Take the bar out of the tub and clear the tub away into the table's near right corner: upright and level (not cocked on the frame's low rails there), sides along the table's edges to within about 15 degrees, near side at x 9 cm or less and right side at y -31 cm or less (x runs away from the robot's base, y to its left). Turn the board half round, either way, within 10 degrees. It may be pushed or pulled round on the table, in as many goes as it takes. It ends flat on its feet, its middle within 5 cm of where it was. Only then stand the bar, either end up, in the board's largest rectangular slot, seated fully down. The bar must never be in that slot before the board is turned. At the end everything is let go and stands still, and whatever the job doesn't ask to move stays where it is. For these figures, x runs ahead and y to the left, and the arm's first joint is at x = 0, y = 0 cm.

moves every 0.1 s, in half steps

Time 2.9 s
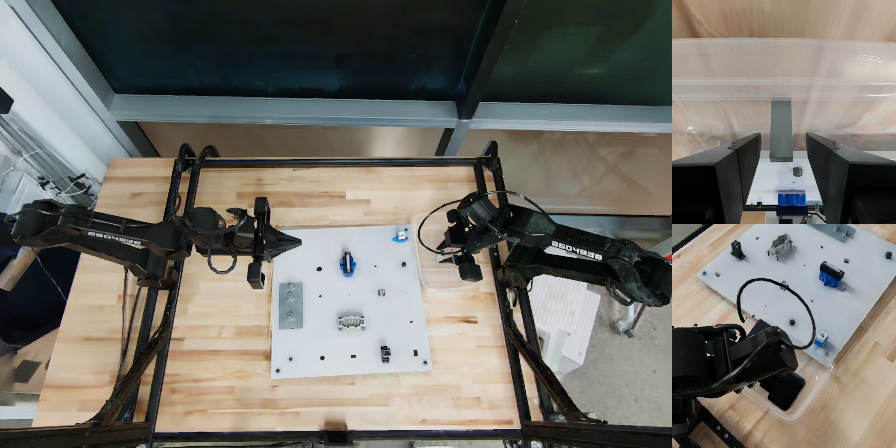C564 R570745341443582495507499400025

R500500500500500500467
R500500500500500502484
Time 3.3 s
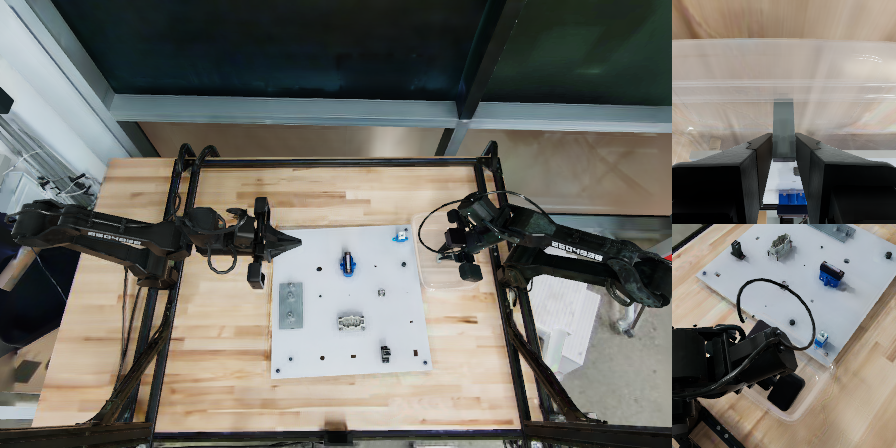C564 R570745341443582495506499400016

hold
hold
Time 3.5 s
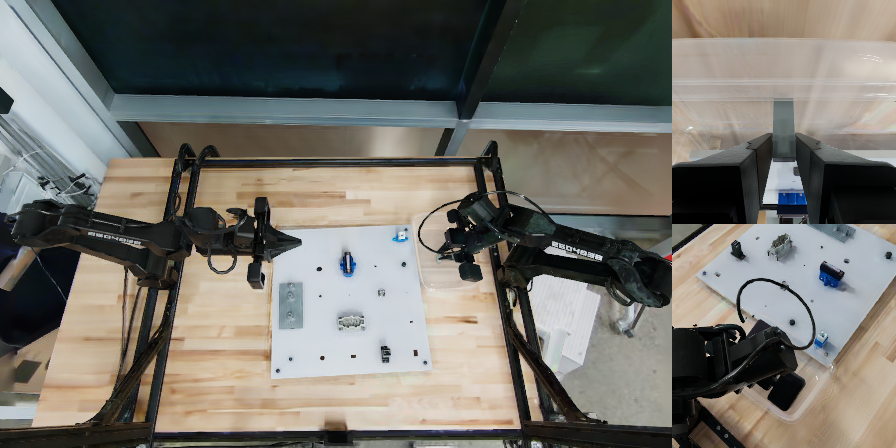C564 R570745341443582495506499400016

R498468501
R495436503
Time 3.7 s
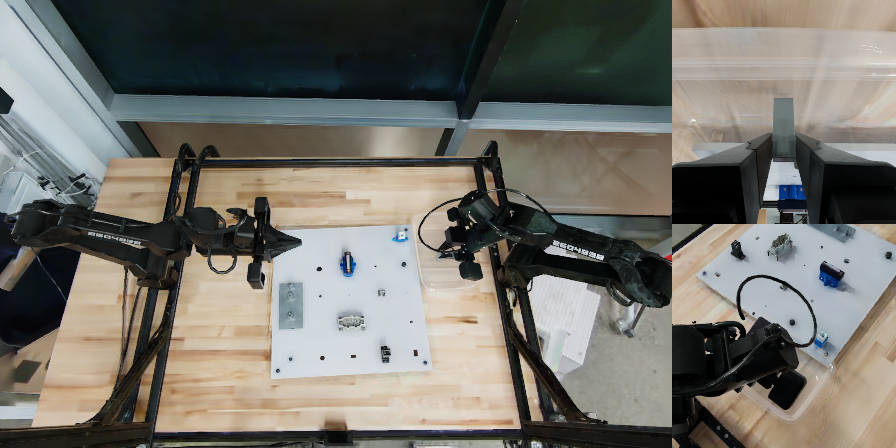C564 R569743342443582496506499400016

R486414509
R480412514
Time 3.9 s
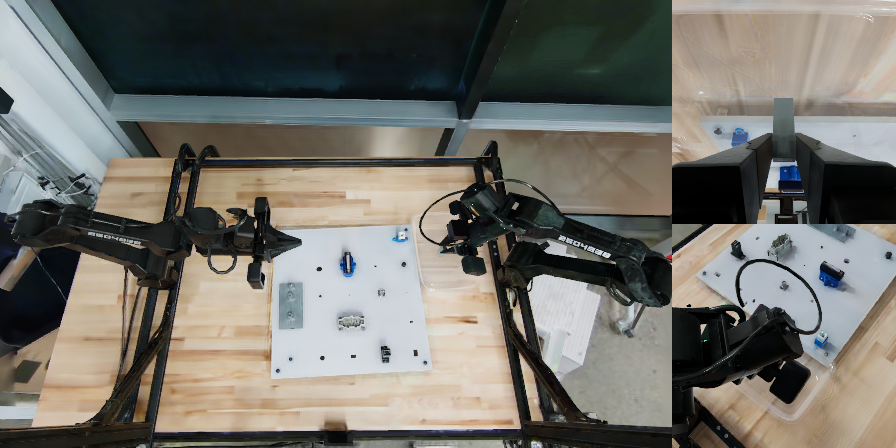C564 R568732343443582495507499400016

R454428530500506500490
R432450543500510500490
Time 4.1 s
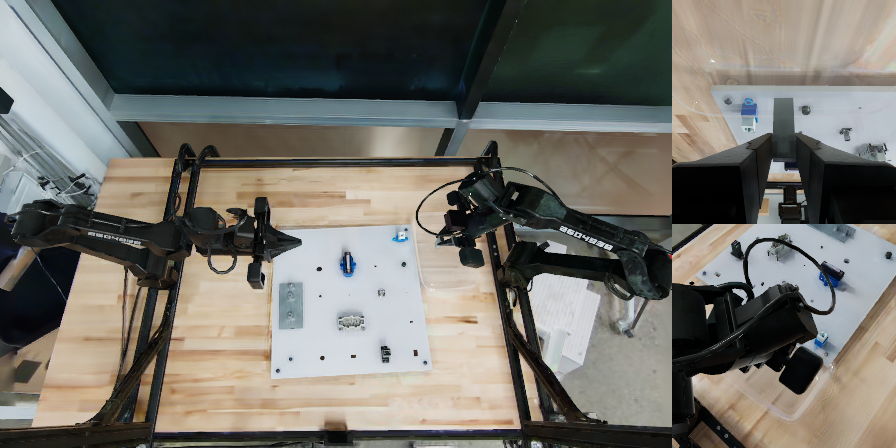C564 R565726344442582496506499400016

R408474560500514500490
R395490572500514500490
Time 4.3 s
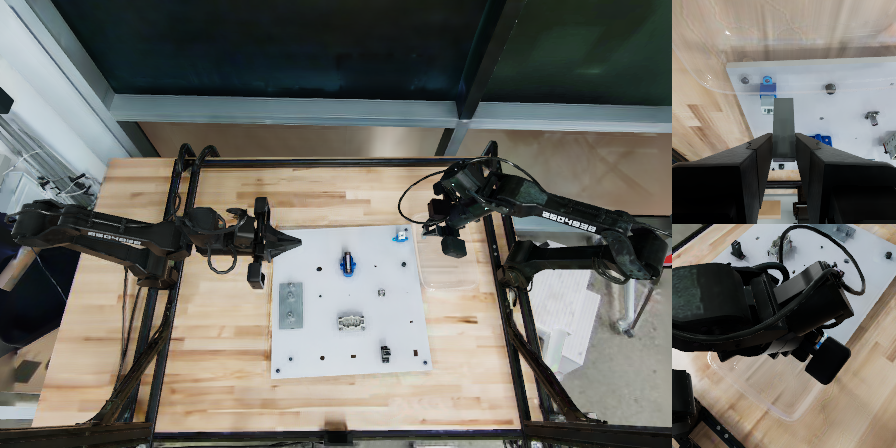C564 R553724352444583499500498400016

R387498576502514500490
R385500575500516500490
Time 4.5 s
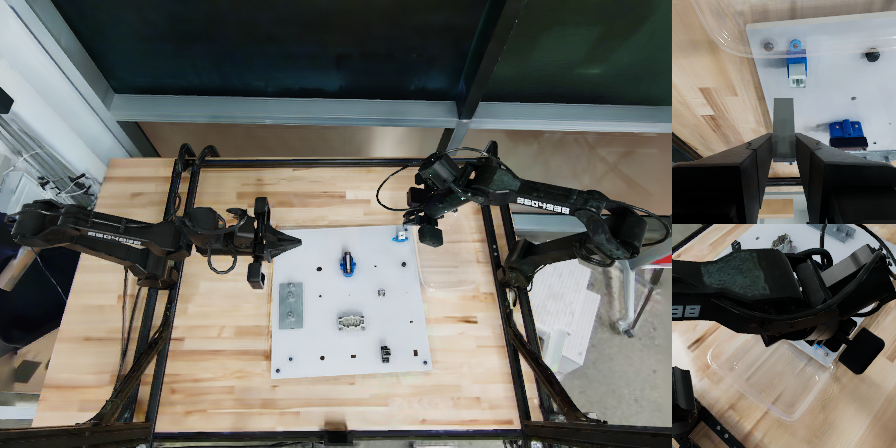C564 R542724360444583502495499400016

R383500575500516500490
R383500575500516502490
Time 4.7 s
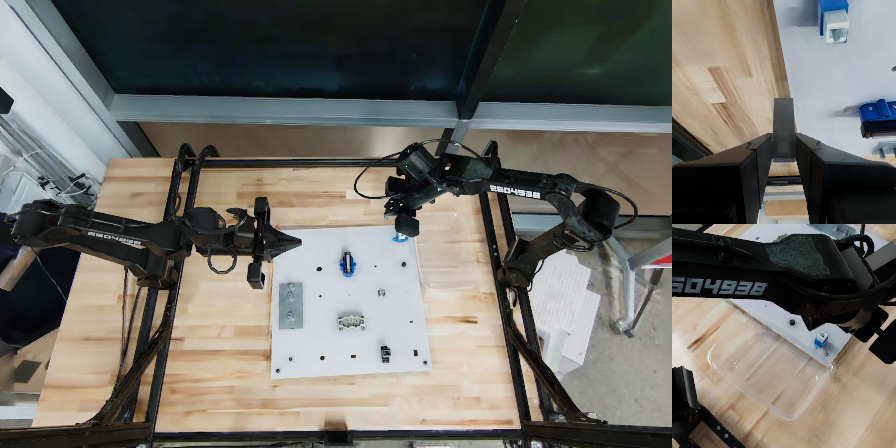C564 R530725367444583505489498401016

R385502575500516500490
R385502575500516500490
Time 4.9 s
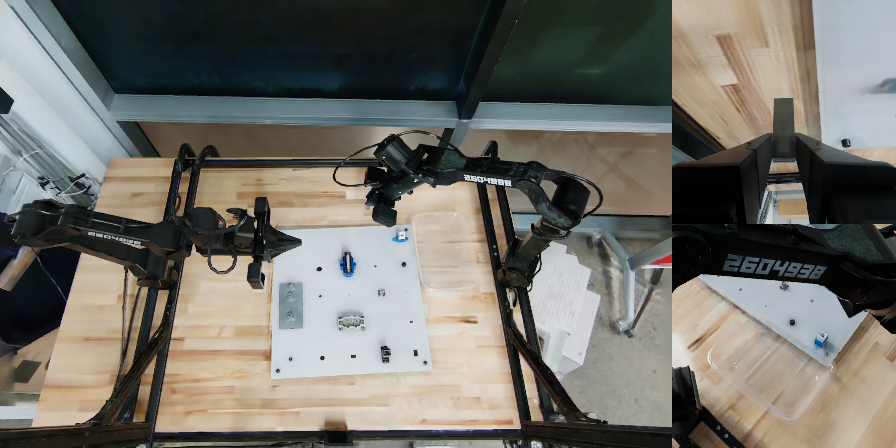C564 R518725374445583508484498401016

R385502575500514500490
R387504576500514500490
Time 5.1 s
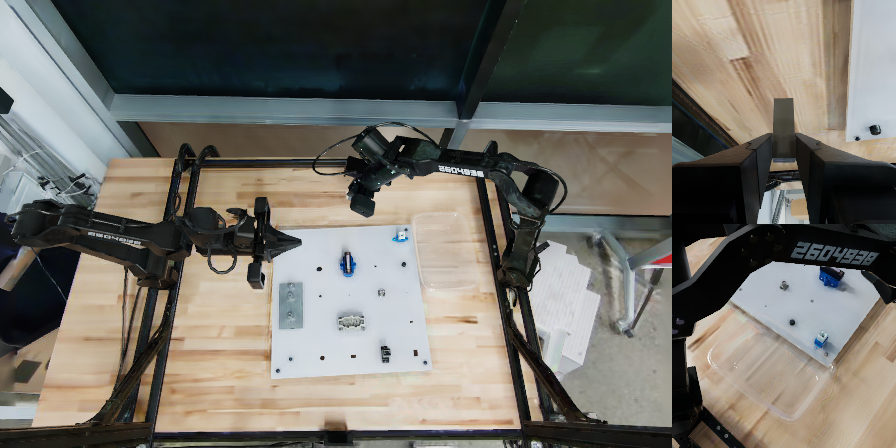C564 R506726382445583510479498402016

R395512568500512500490
R403520563502510500490
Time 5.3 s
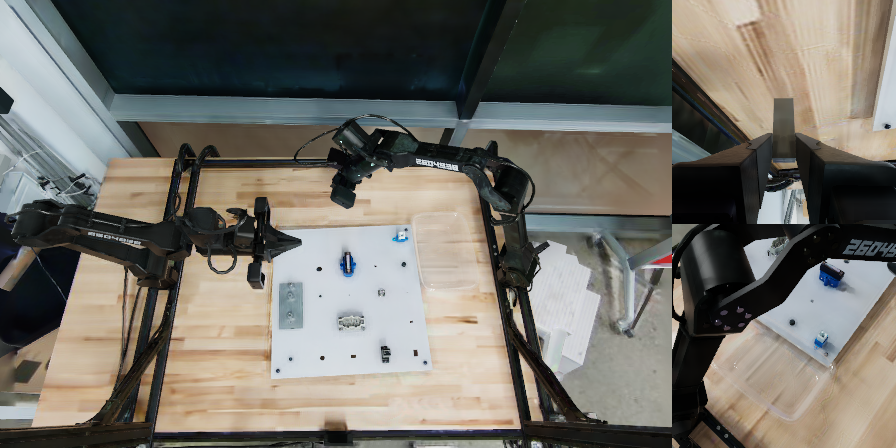C564 R499727387446583512476499403016

R422534549502506500490
R437544540
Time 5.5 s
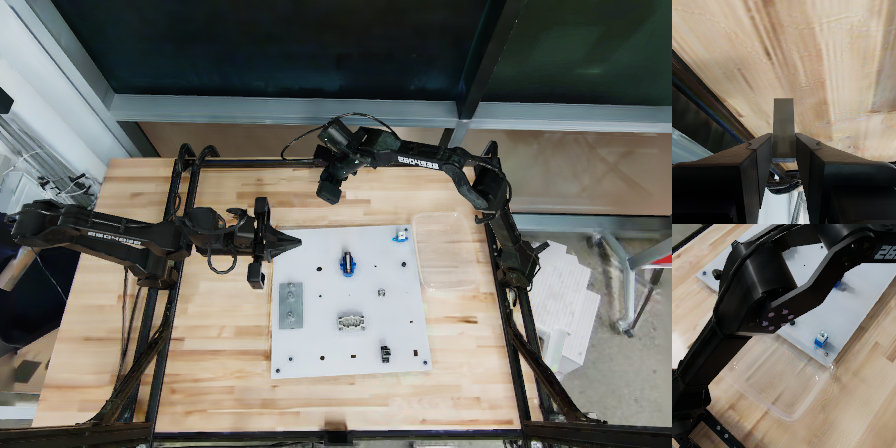C564 R489732393446583514473499404016

R461548524
R476546515
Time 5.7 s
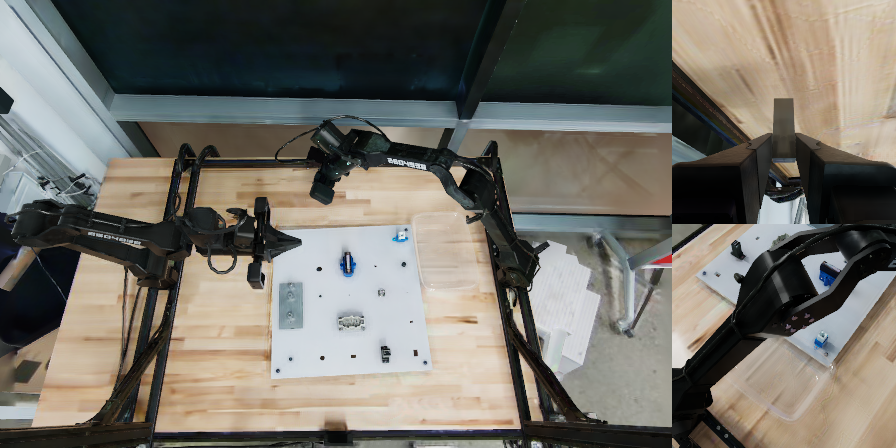C564 R486738396447583514473499404016

R490528508
R495508503
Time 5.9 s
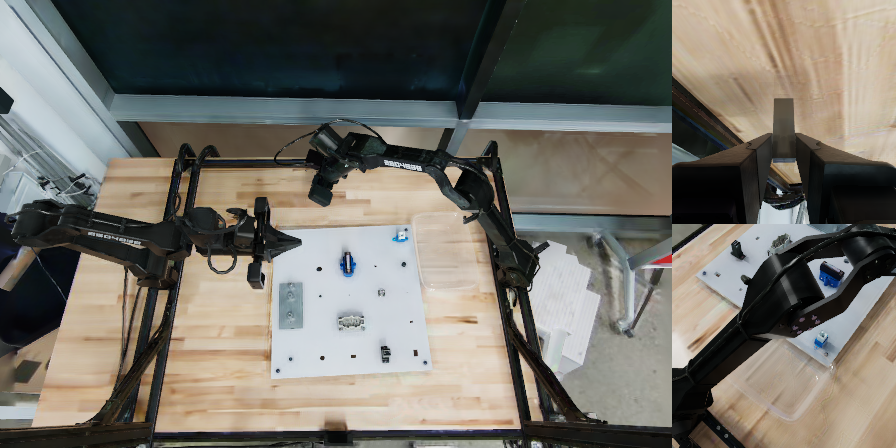C564 R485740396447584514473499404016

R500496500
R500496500
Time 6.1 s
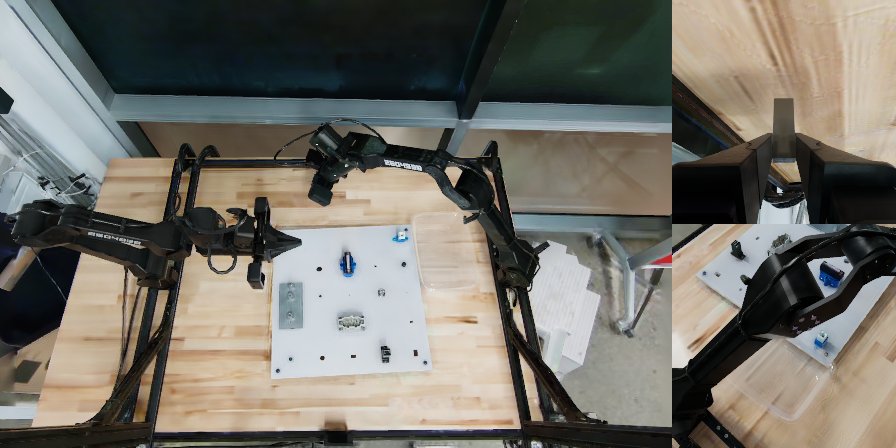C564 R485740396447583514473499404016

hold
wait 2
R498508500
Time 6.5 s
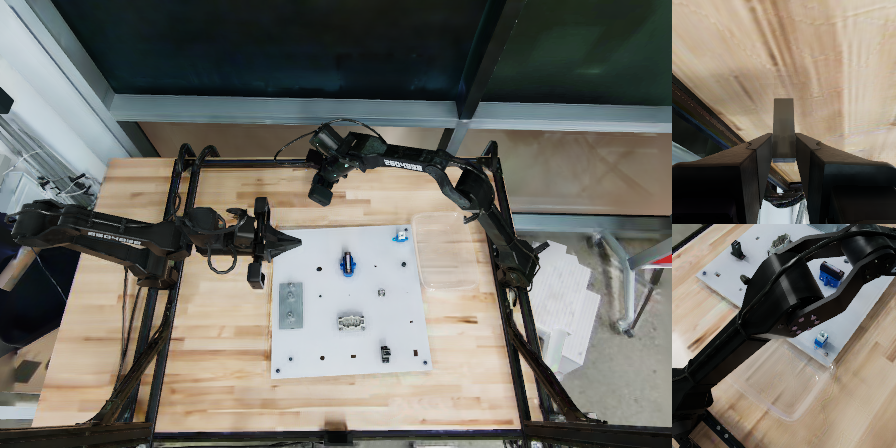C564 R485740396447583514473499404016

R500516500500500502490
R500518500
